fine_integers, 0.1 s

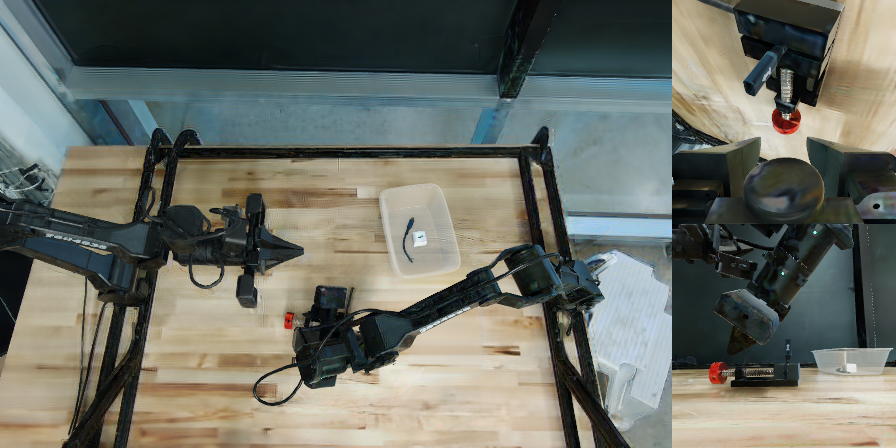R 536 81 67, 59 -40 -70, 12 90 -42, 42. Camera 455 317 1042, 2 -43 -90, -100 -2 -2
53592,8109,6716,-367,24292,-5899,4243

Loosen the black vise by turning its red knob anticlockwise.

54004,8166,6358,-421,24300,-5872,4301
